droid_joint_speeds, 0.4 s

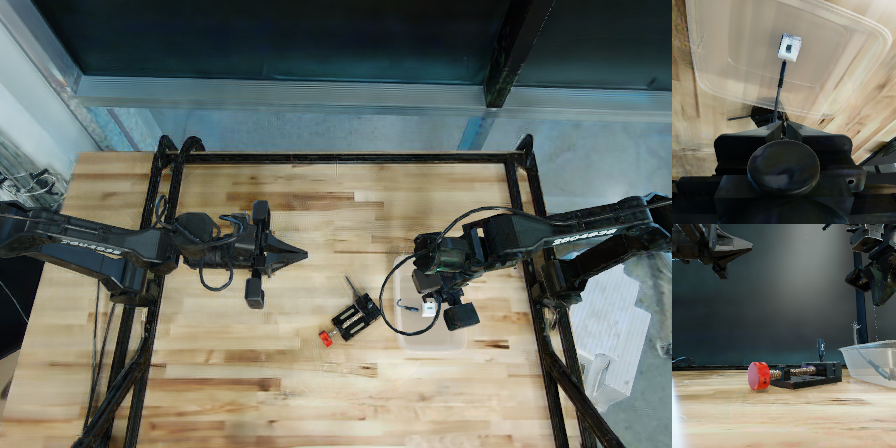R joints 5 78 61 -52 -3 -11, 298 36 142, 35 10 -93, -29 96 -1, 5. Camera 479 304 1027, 0 -43 -90, -100 0 0

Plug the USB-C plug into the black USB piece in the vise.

[0.08, 0.41, -0.04, 0.09, 0.14, 0.36, 0.70]
